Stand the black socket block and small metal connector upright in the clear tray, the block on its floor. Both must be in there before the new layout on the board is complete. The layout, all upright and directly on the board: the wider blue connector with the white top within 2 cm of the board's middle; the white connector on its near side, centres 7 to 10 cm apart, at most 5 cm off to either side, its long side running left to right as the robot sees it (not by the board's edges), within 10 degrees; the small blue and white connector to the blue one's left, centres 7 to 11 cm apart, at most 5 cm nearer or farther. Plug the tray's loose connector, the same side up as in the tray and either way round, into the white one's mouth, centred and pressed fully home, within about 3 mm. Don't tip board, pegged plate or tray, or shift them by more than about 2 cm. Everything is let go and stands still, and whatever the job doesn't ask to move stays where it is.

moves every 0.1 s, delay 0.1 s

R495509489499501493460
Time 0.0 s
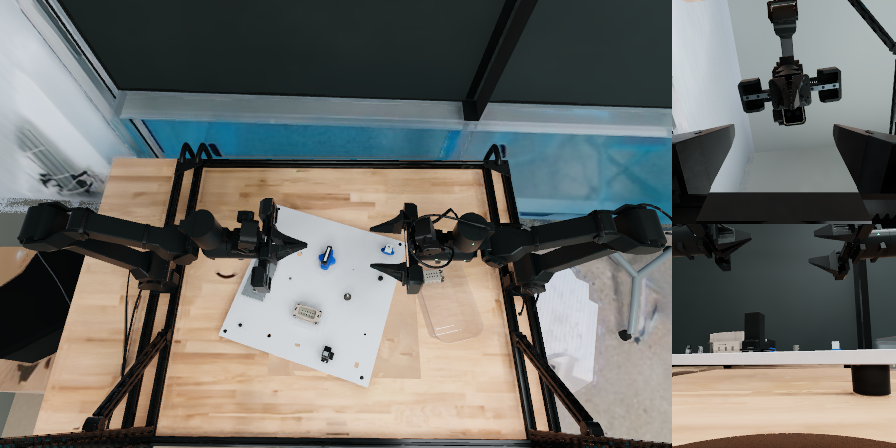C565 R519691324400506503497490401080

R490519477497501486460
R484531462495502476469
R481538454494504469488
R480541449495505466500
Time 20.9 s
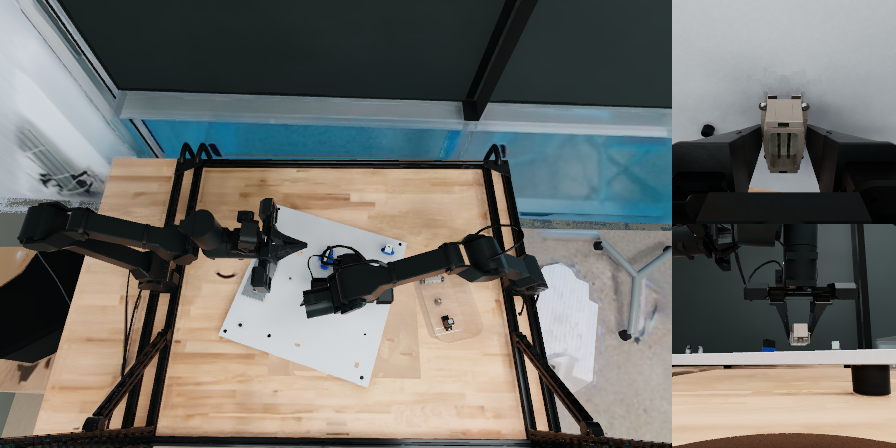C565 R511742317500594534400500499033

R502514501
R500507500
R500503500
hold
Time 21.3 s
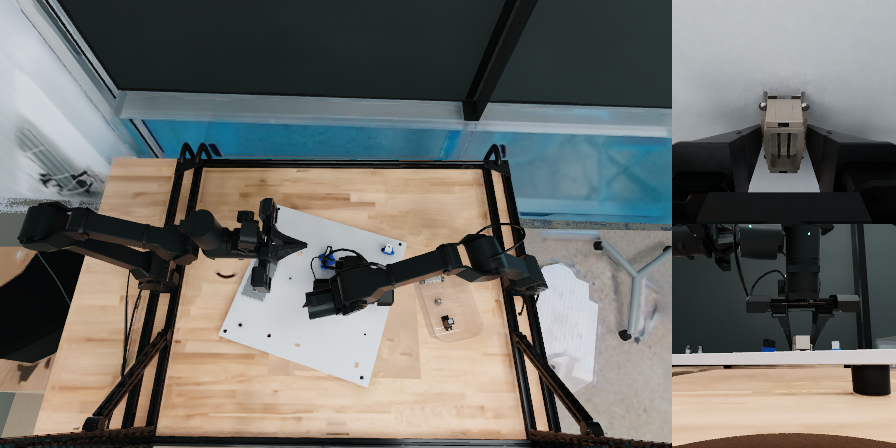C565 R512746318500594535400500501033

hold
R500500500500500500531
R500500500500500500531
R500500500500500500527
R500500500500500500508
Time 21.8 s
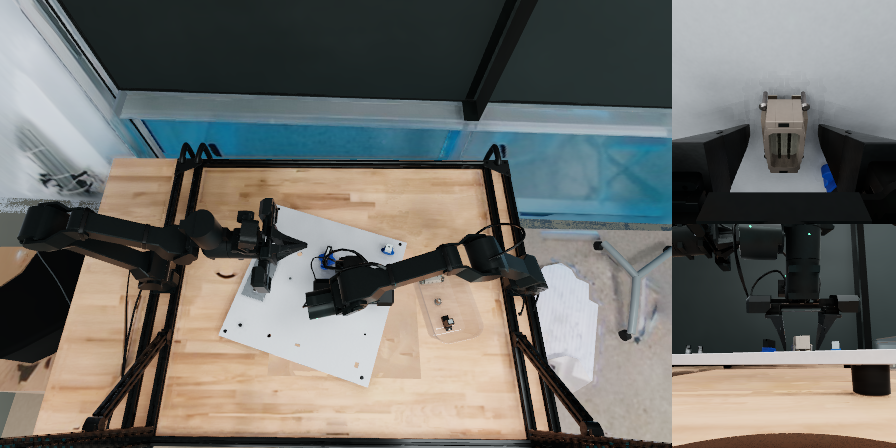C565 R512746318500594535400500501058

hold
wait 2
R500485500
R501471501
R499467505499486502500
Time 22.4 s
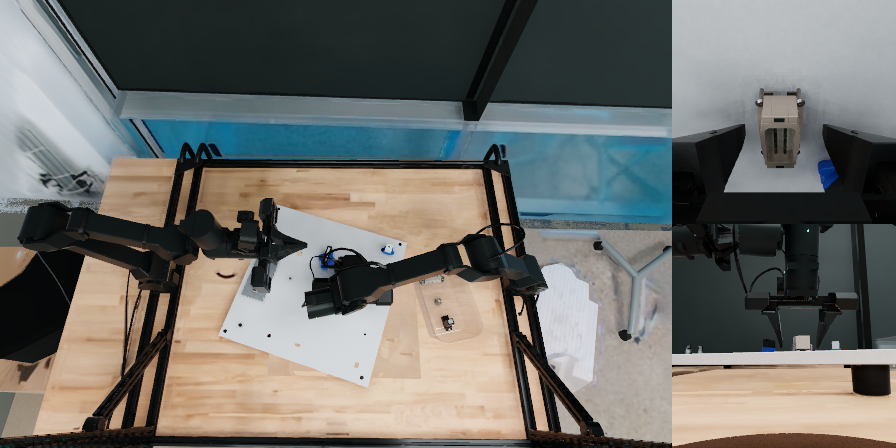C565 R511743318500594535400499501062

R497472508499474504500
R493482514501467505500
R491487518502466505500
R490493521504467505500
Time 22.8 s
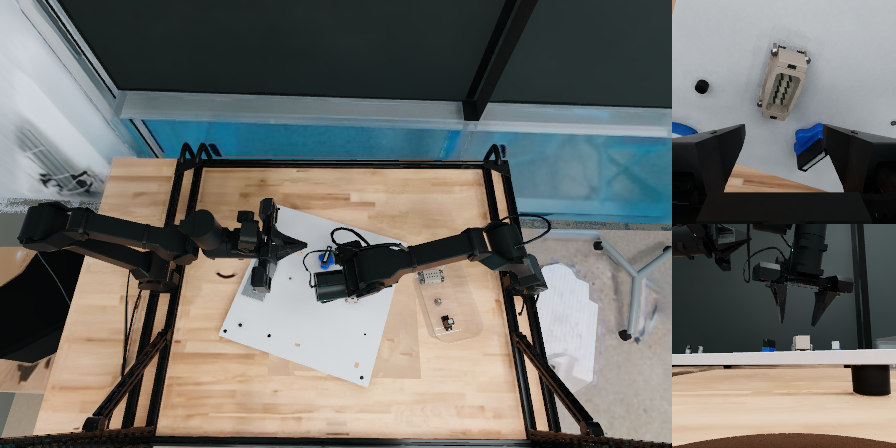C565 R510733322485594531406496466062

R489495522506467506500
R489498522508467506500
R488500522509468507500
R487502521511468508500
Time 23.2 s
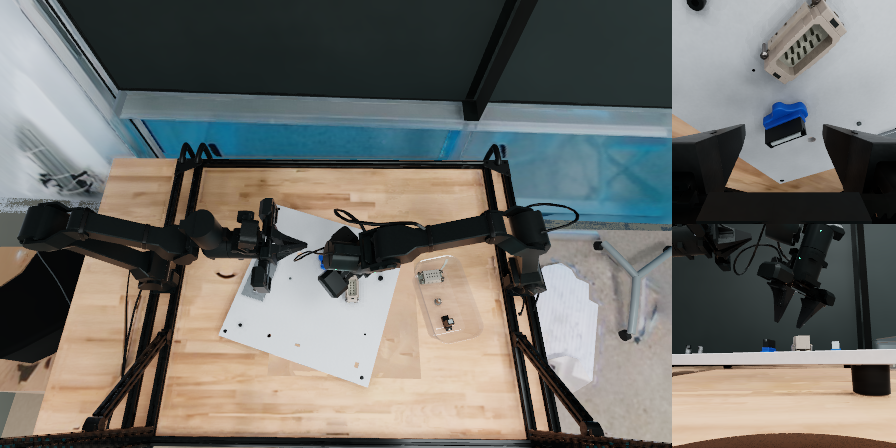C565 R505732330465590525432493427062

R487504520512469508500
R488506514510476507500
R490507508508482506500
R495504503504491503500
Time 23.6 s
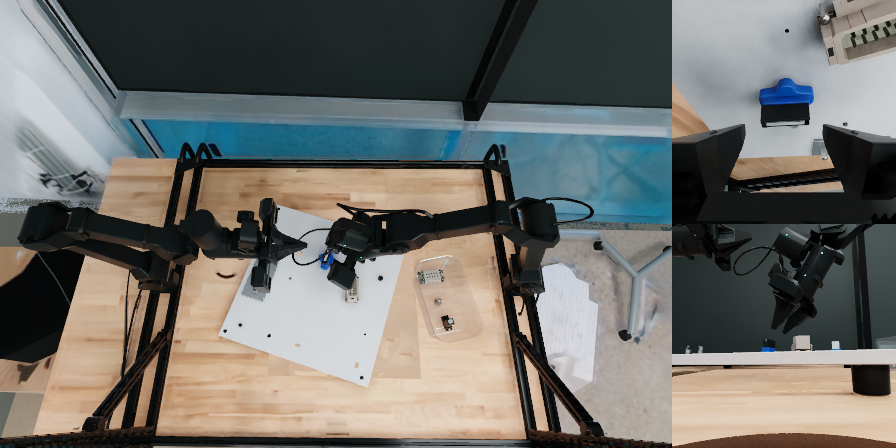C565 R501735337448583518465499406062

R498501501502497501500
hold
hold
hold
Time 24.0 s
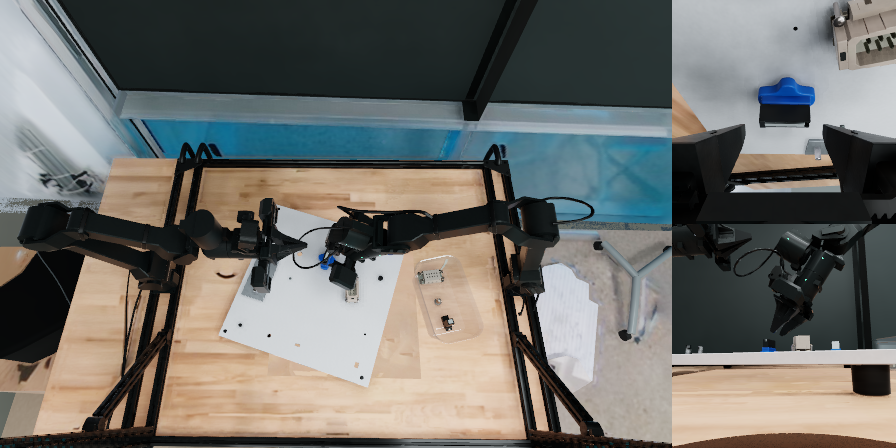C565 R500736337446582518470501405062

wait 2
R493510502
R486518504
R487518504
R490513503
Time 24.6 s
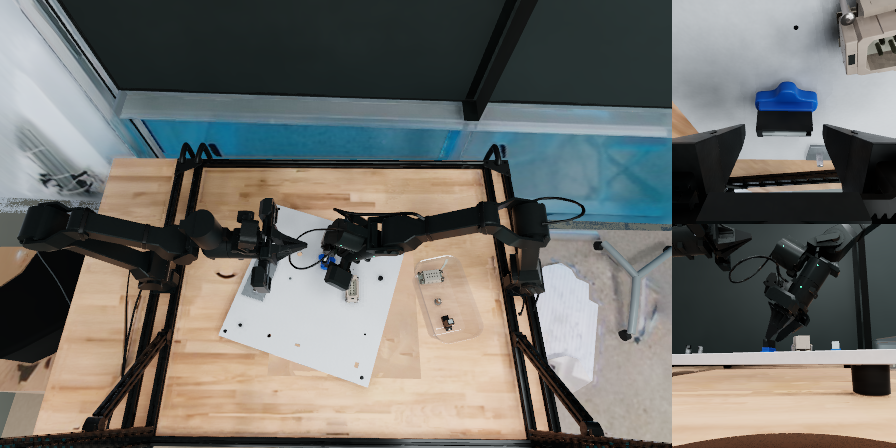C565 R497740338446582518470501405062

R495506501
R499502500
hold
hold
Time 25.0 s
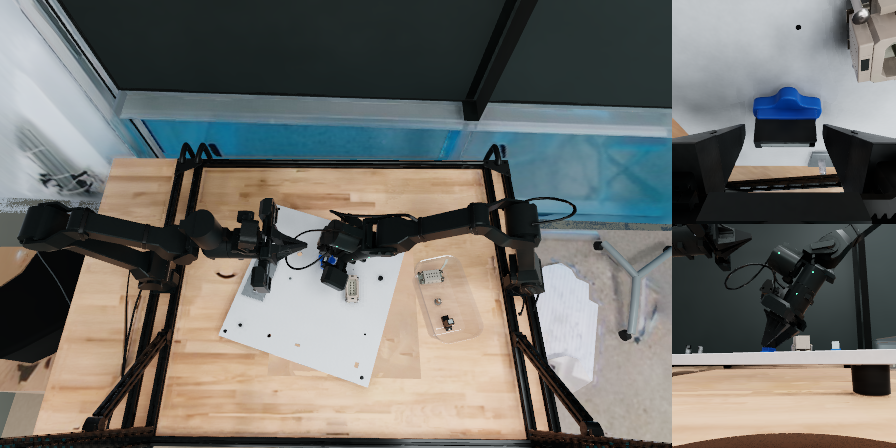C565 R495743339445582518470501405062

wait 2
R500500500500500500460
R500501500500500500460
R500500500500500500460
R500500500500500500460
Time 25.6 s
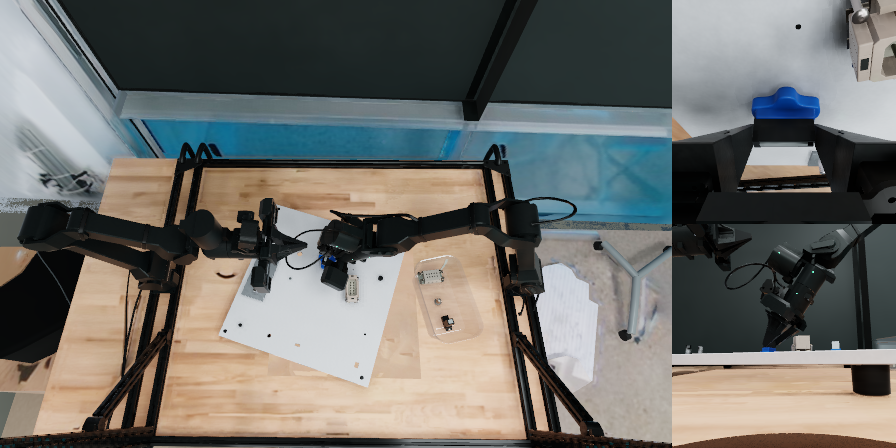C565 R495742339445582518470501405047

R500500500500500500460
R500500500500500500460
R500489499
R501478498
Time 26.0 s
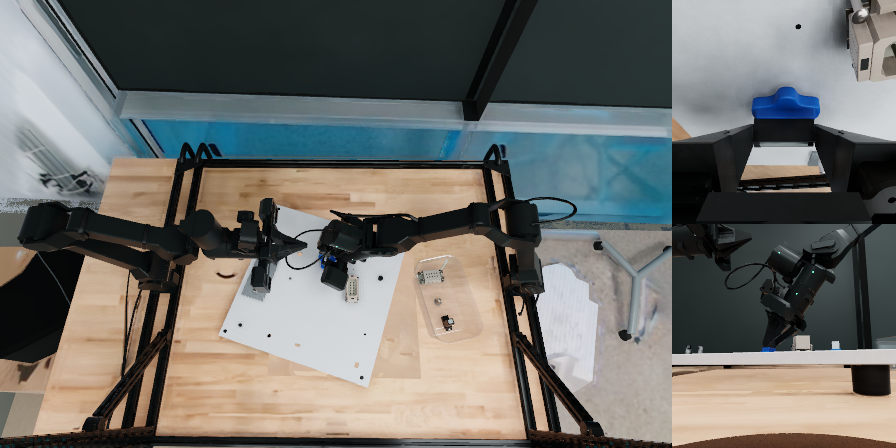C565 R495742339446582518470501405047

R503473492
R504475487
R503487491
R501495497
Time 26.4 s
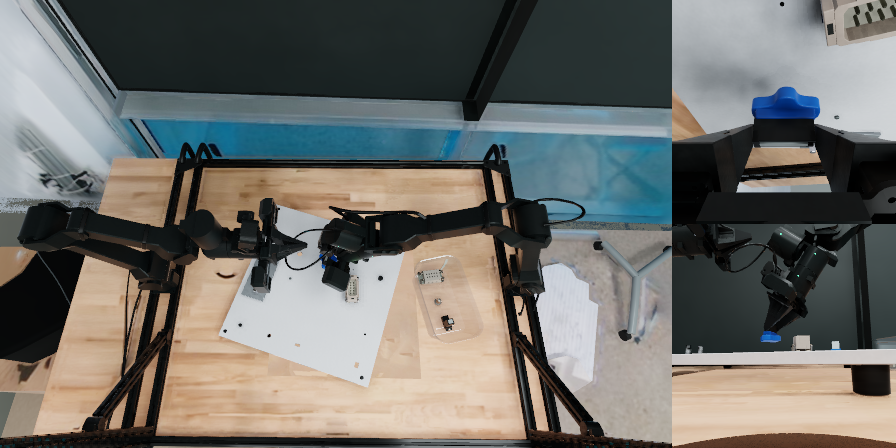C565 R496733335445582518470501404047

hold
hold
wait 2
R495503489
R491505478
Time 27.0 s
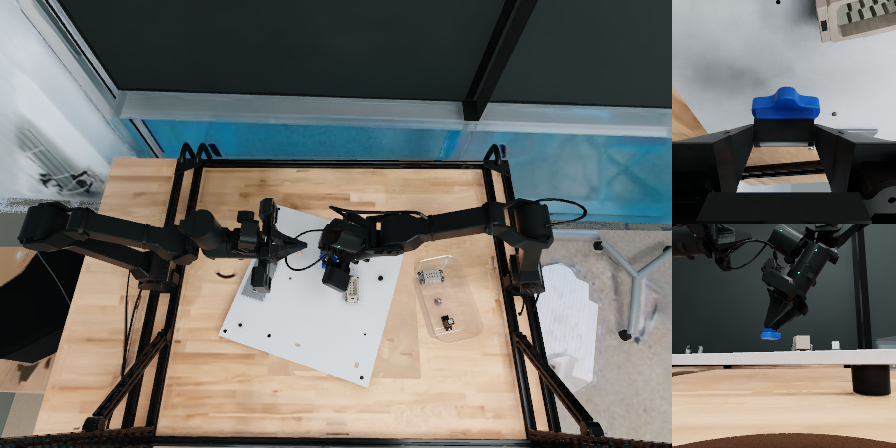C565 R496733335445582518470501405047

R487510466499500500490
R485513463
R489517474
R494517485
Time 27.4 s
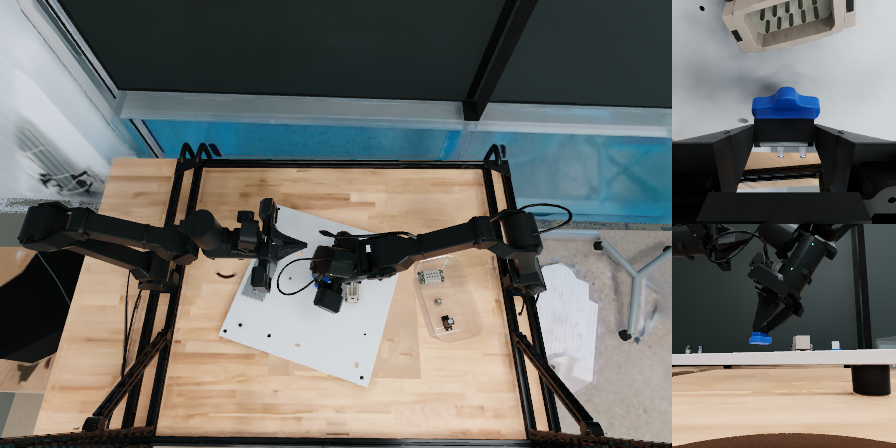C565 R491737322445582517470500405047

R497515495
R499512499
R499507499
R500503500
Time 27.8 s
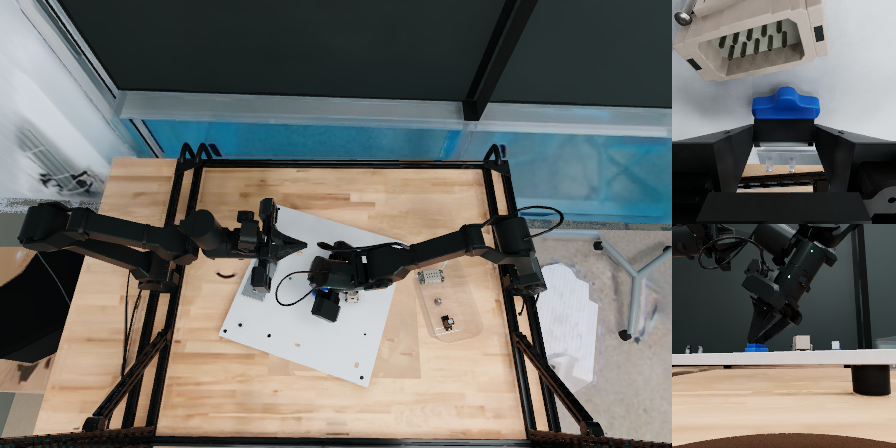C565 R490742320445582518470501405047

hold
hold
hold
R500501500500500500514
R500501500500500500512
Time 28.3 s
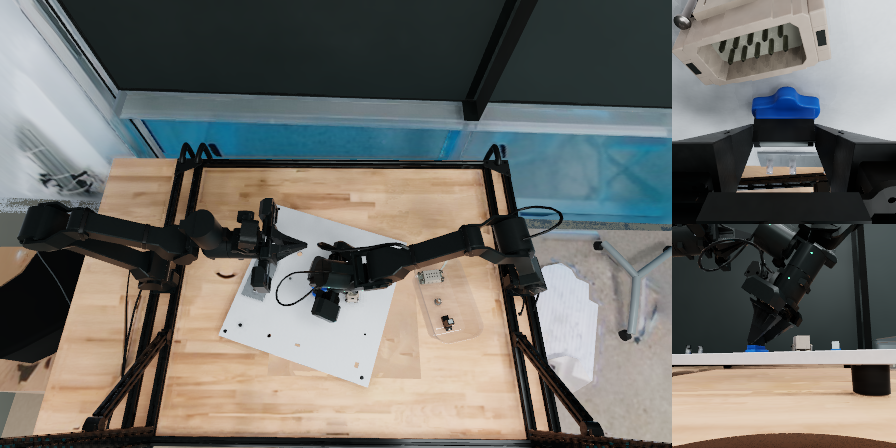C565 R490743320445582518470501405047

R500500500500500500510
hold
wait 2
R501485500
R502471500500500499500
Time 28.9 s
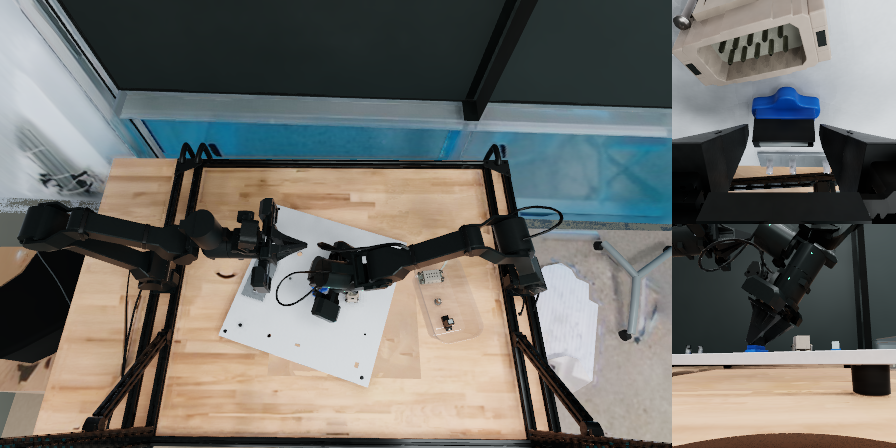C565 R490742320445582518470501405057

R512461505499499496500
R523457510498499493500
R540469518498499491500
R551480522498498491500
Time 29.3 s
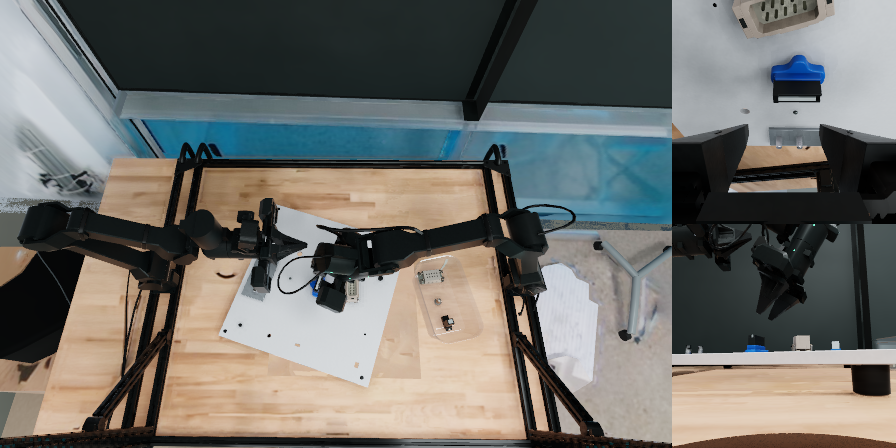C565 R496727323451586516470501404057

R558494526498498491500
R559500526498499490500
R559505527498499490500
R558507527498498491500
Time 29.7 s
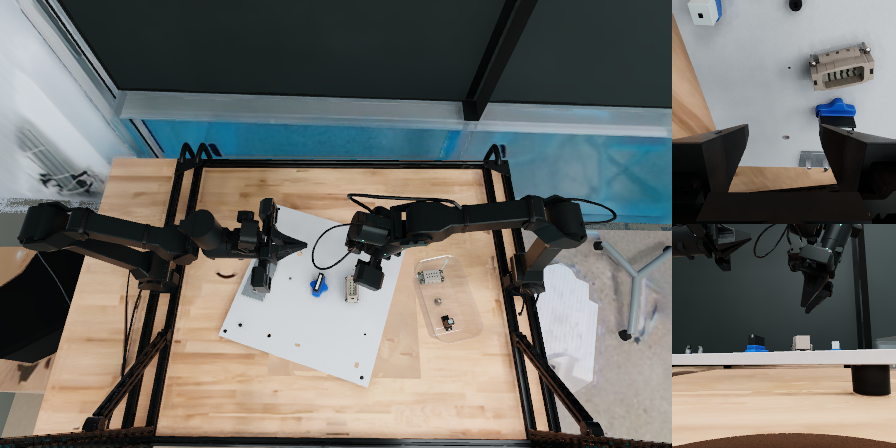C565 R519723333462592512472501404057

R549518525498498491500
R540527522498499492500
R520531514498499494500
R505530508498499496500
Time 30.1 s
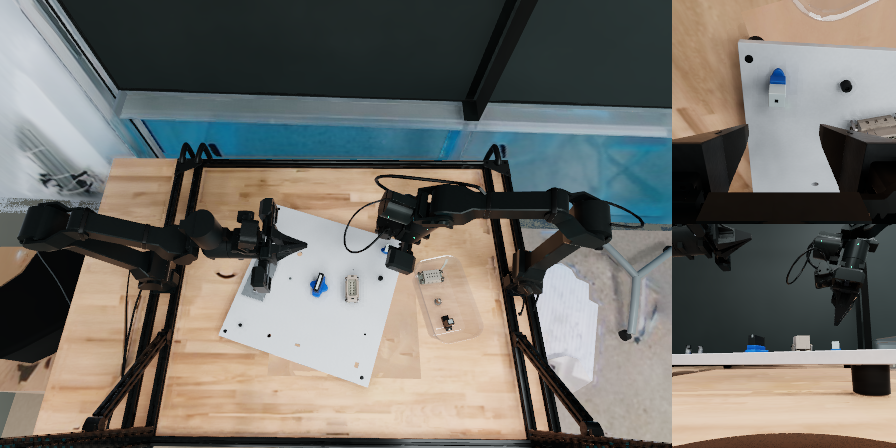C565 R537731342473596509474501403057

R499518502
R500506500
hold
hold
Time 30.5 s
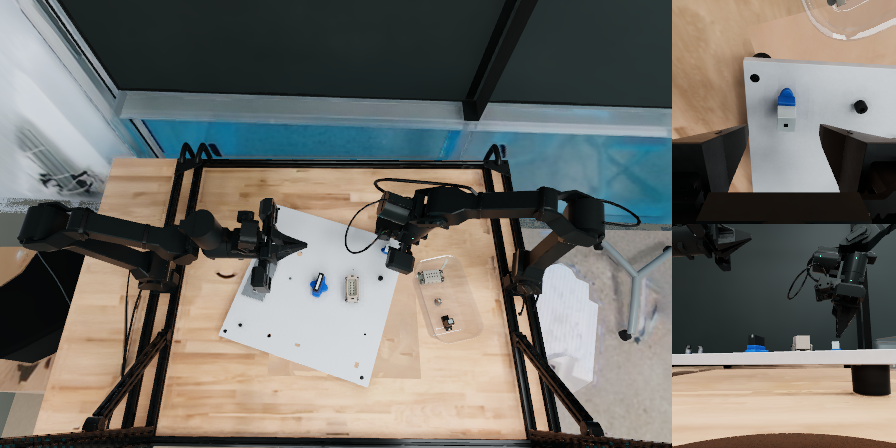C565 R538737343475597507475500403057

hold
R496510501500500500482
R493521502500500500482
R494522502500500500489
R496516501
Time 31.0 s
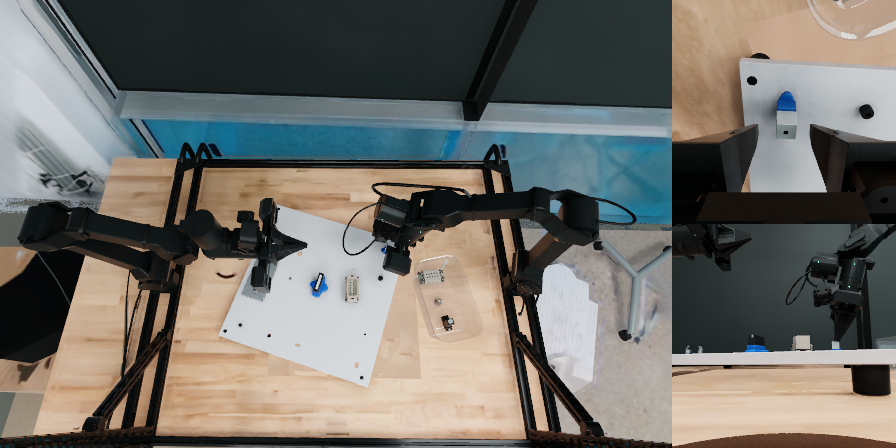C565 R536741344475597507475500403041

R498508500
R500503500
hold
hold
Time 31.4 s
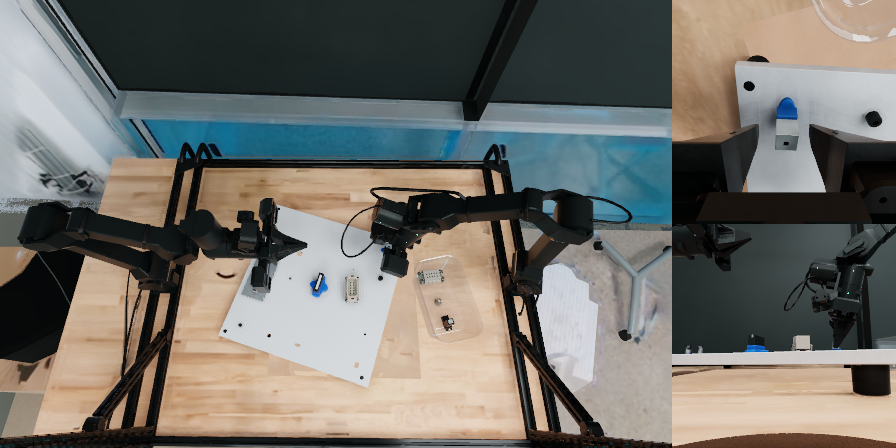C565 R536744344475596507475500403040

R500500500500500500460
R500500500500500500460
R500500500500500500473
R500500500500500500485
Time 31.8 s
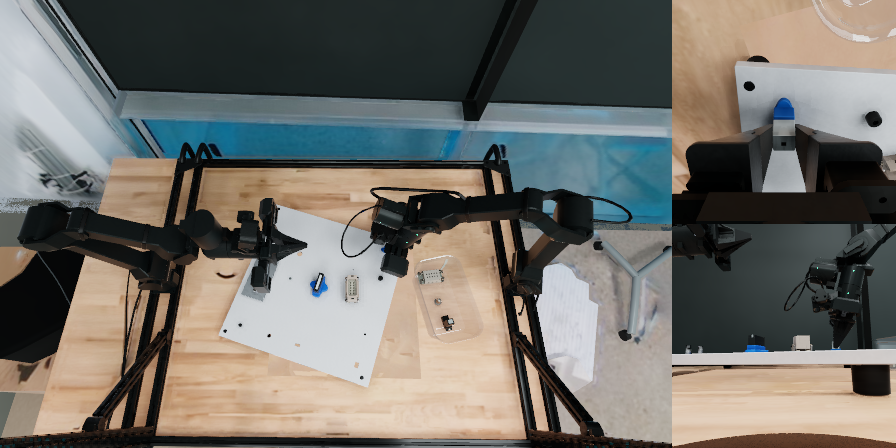C565 R536744344475596507475500403016

R500500500500500500485
R500500500500500500485
R500489499
R500478499
R496474494
R492476489
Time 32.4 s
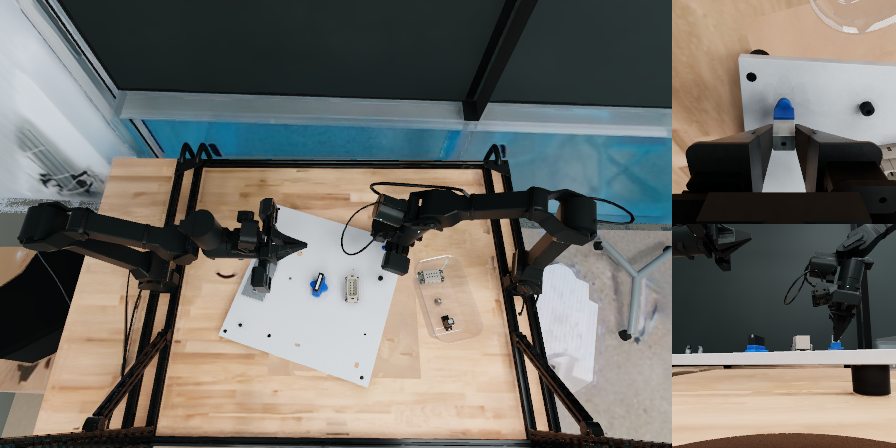C565 R535739344475597507475500403016

R494486492
R498496498
hold
hold
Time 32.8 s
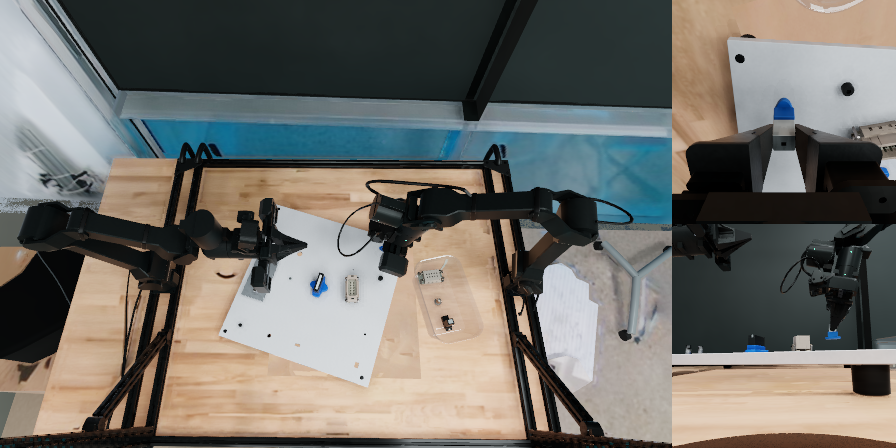C565 R533734341475596507475500403016

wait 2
R492498490
R484495480
R473495465
R467496457
R463498453499500500490
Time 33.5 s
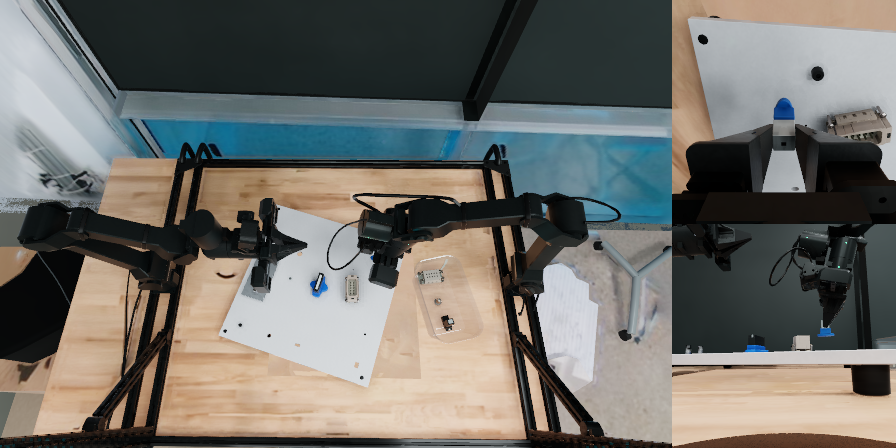C565 R526733332475596507475501403016

R462497452
R462499452
R462500452
R465507456499500500490
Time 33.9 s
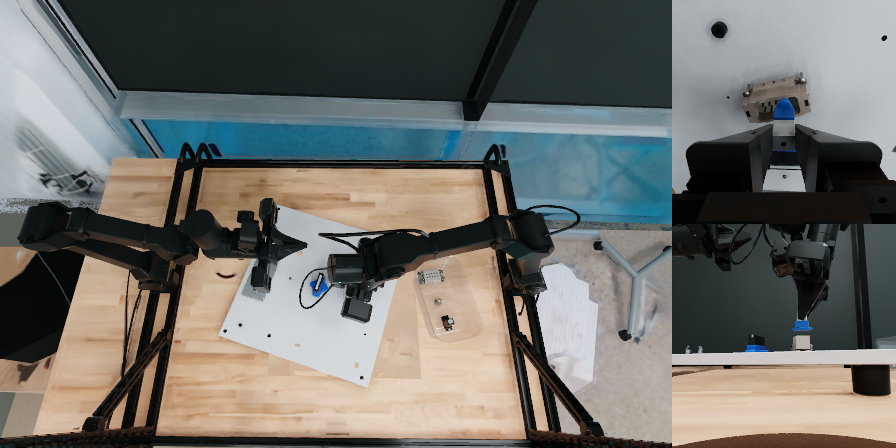C565 R510733312475597507475501403016

R467512459
R478520473
R488524485
R496520495
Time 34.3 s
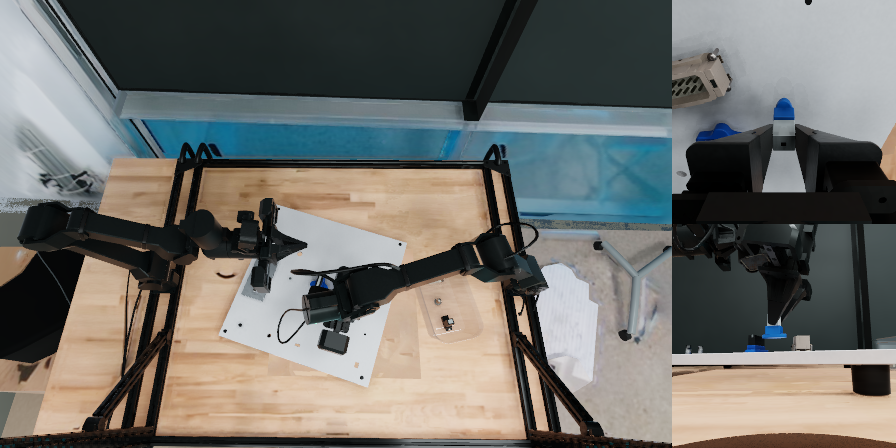C565 R499739299475597507475500403016

R498514499
R500506500
R500502500
hold
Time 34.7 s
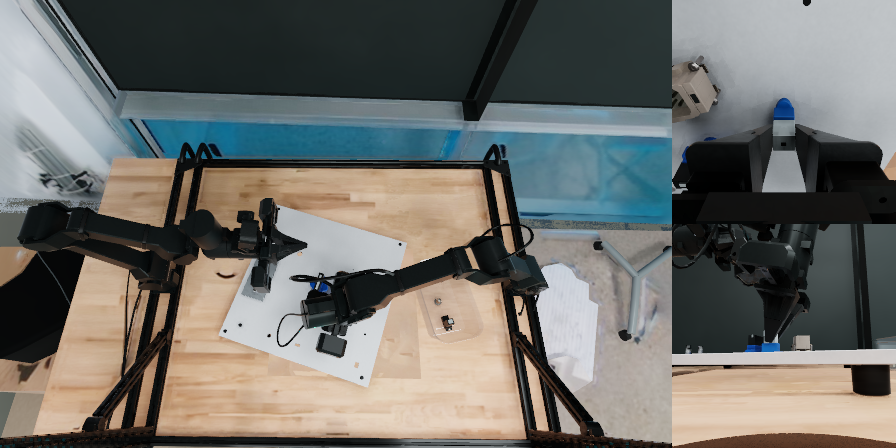C565 R498744298475597507475501403016

hold
R500500500500500500527
R500500500500500500527
R500500500500500500522
R500500500500500500505
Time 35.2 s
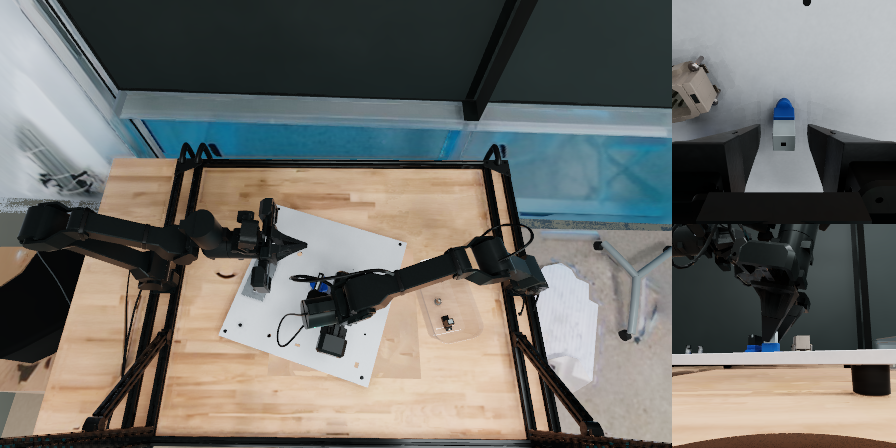C565 R498744298475597507475501403039

hold
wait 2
R501488500
R502475501
R515473506500498500500
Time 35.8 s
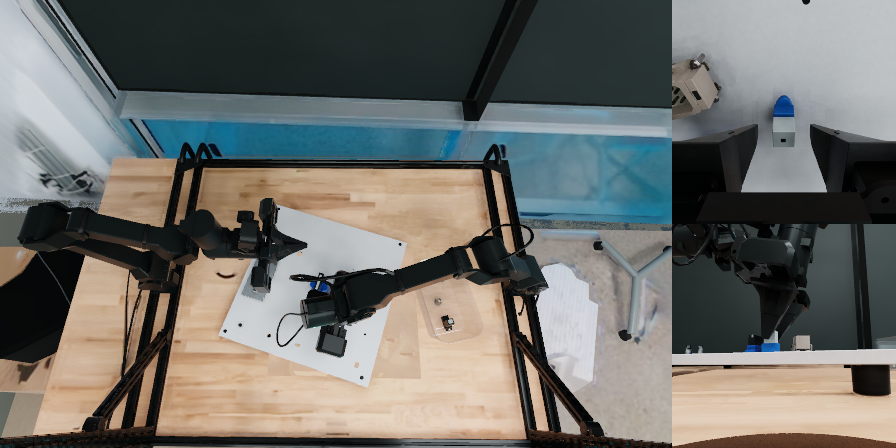C565 R498742298475597507475501403042

R528478512500495500500
R543488519500493500500
R553494522501492500500
R558499524501492500500
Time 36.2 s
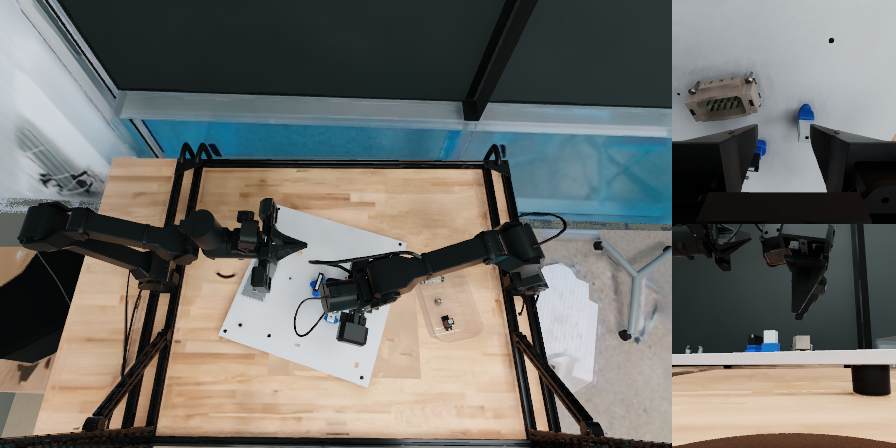C565 R511734304475597505482501402042

R558501525500492500500
R559502525500491500500
R559502524501491500500
R558502524501491500500
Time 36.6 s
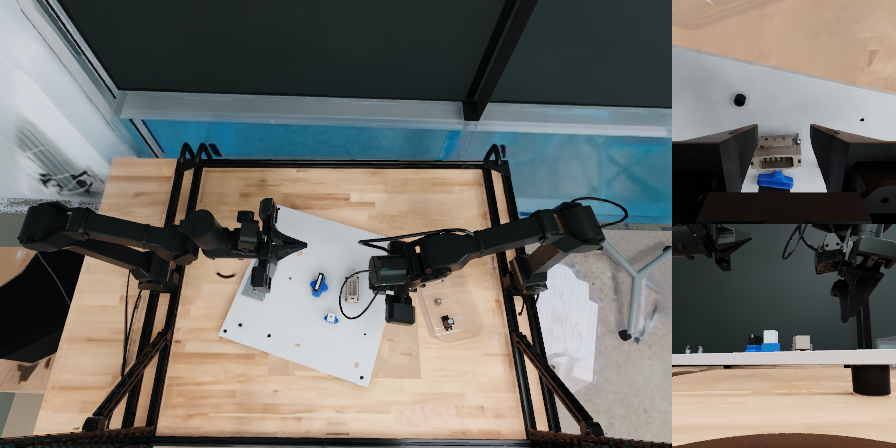C565 R535733314474597502493501400042

R558502524500491500500
R556504524500492500500
R554506523501492500500
R539511517501494500500
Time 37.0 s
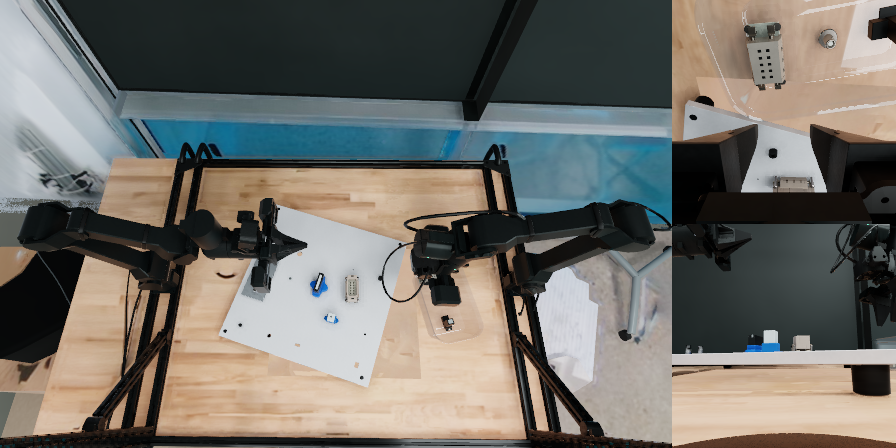C565 R558734323474597499505501400042

R524515511501496500500
R510510505
R503503501
hold
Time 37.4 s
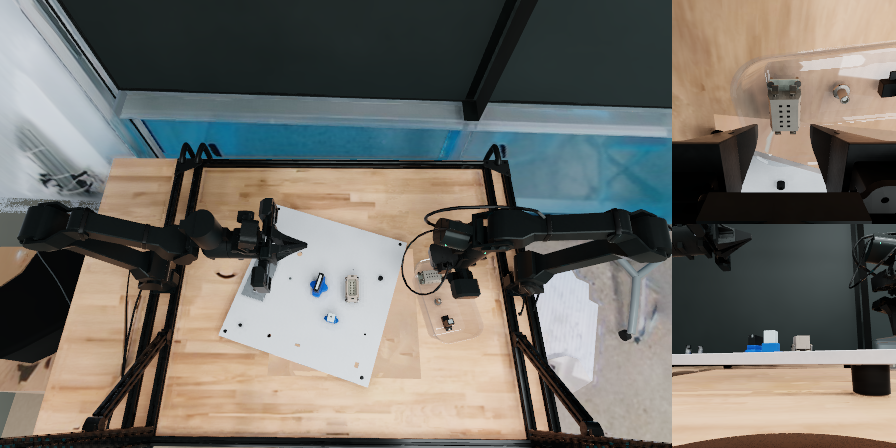C565 R568738327475597499509501400042

hold
hold
R496510500
R493521500
R492527499
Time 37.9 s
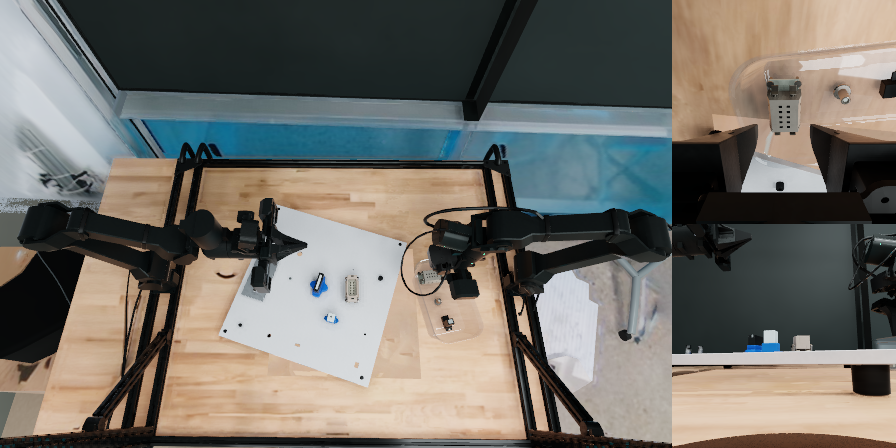C565 R567740327474597499510501400042

R492526499
R494519499
R496514500
R499507500
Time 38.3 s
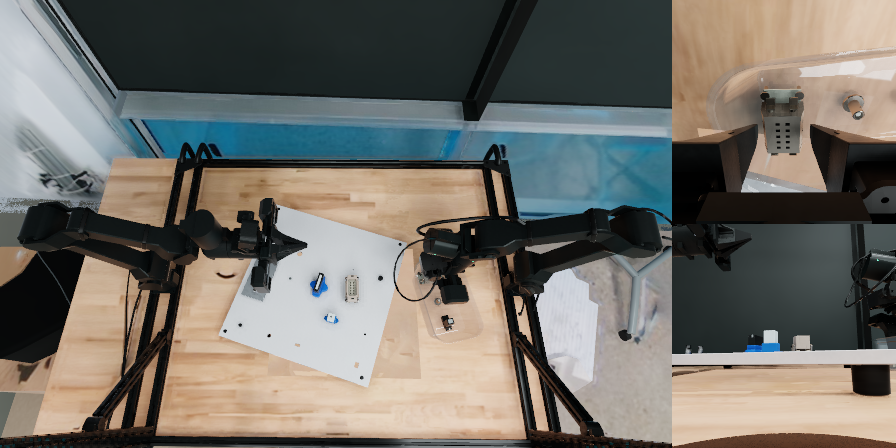C565 R564749326474597498510501401042

R500502500
hold
hold
hold
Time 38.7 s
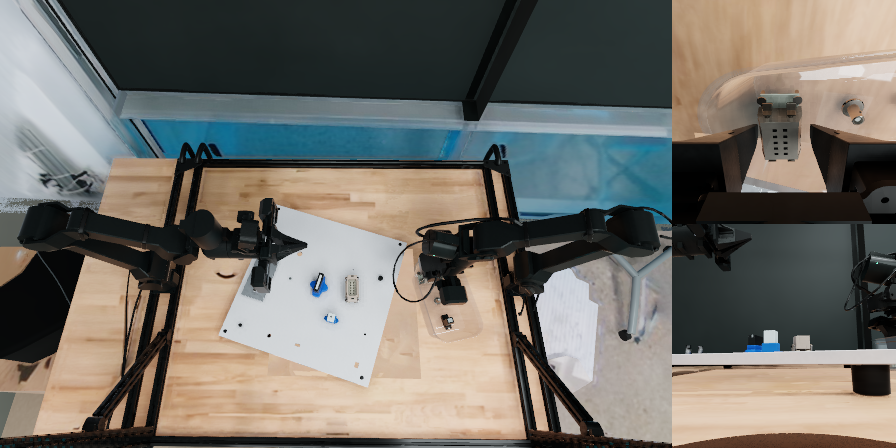C565 R564750326474597498510501401042

hold
R500500500499500500460
R500500500499500500460
R500500500500499500468
R500500499500499500468
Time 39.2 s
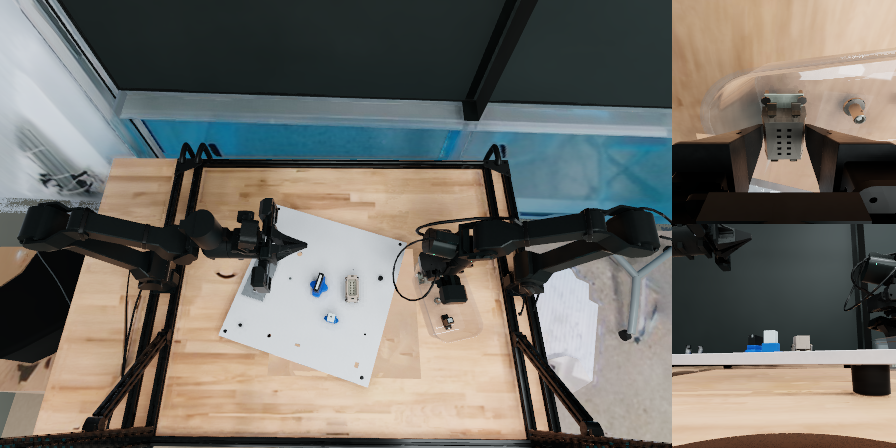C565 R564750327474597498509500400033

R500500500500500500468
R500484500
R500467500
R501458497
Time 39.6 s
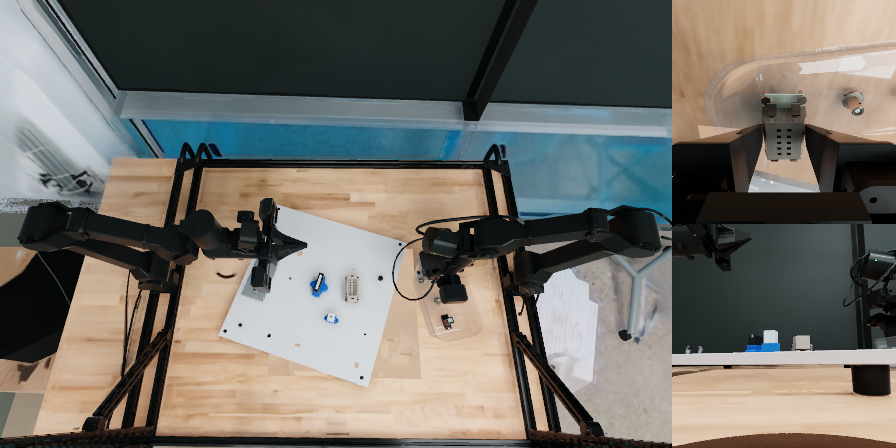C565 R564746326474597498510501401033

R505458494
R502474495
R502492499
hold
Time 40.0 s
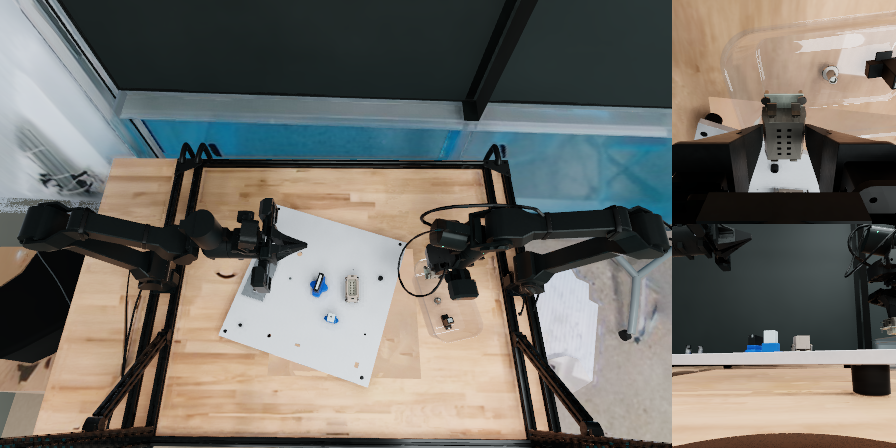C565 R564733325474597498510500401033

hold
hold
hold
R491495498499508499490
R483490496498516497490
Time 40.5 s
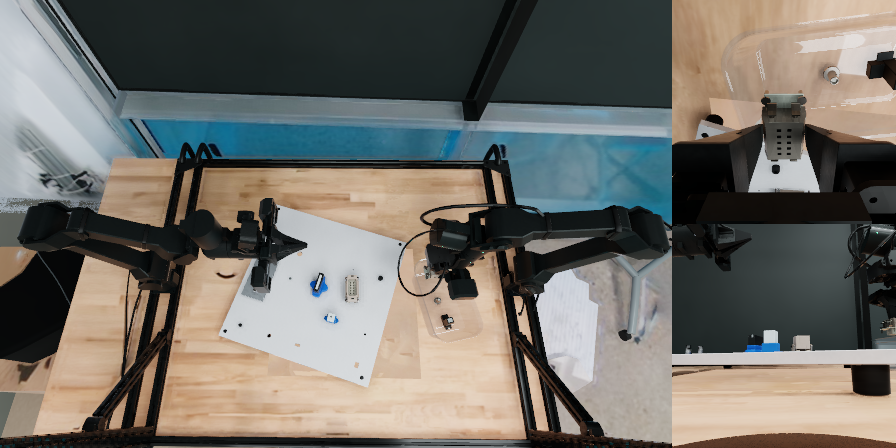C565 R564733325475597498509500400033

R472488494497527496490
R466490493497533496490
R462493493497536496490
R462495493498536496490
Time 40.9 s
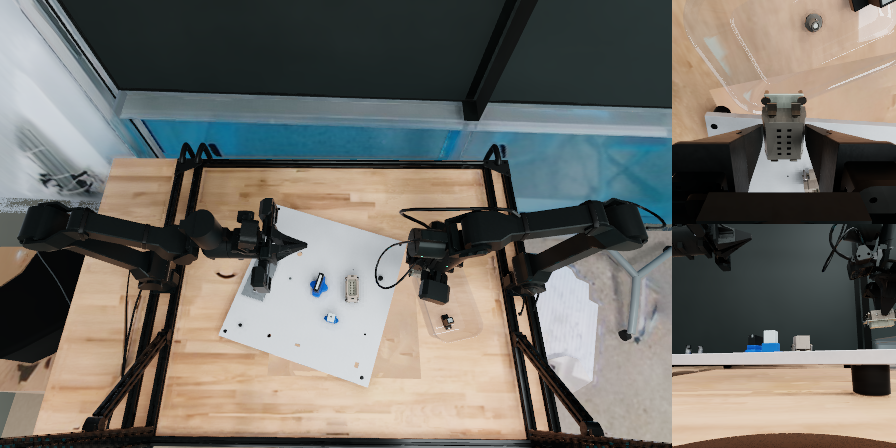C565 R552729323480598505471499404033

R462496493499536497490
R461497492499537498490
R461499493500537499490
R461498493500537500490
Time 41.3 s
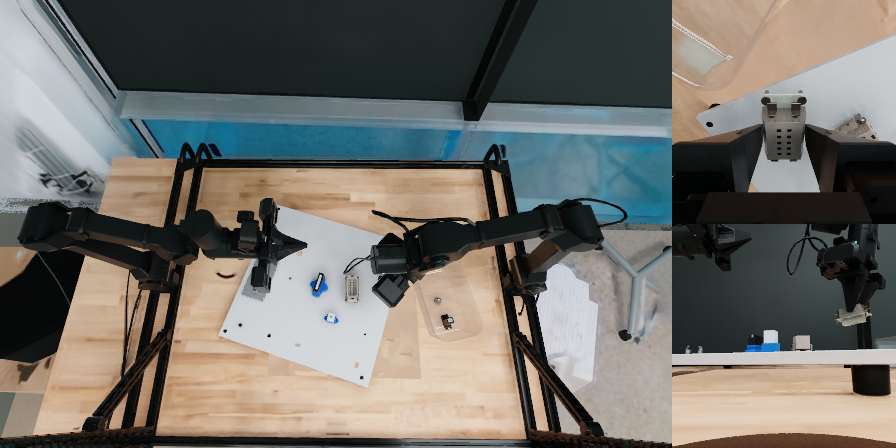C565 R537728321488598513428501430033

R462499494501537501490
R461501493502537501490
R463503493503535502490
R465505494503533502490
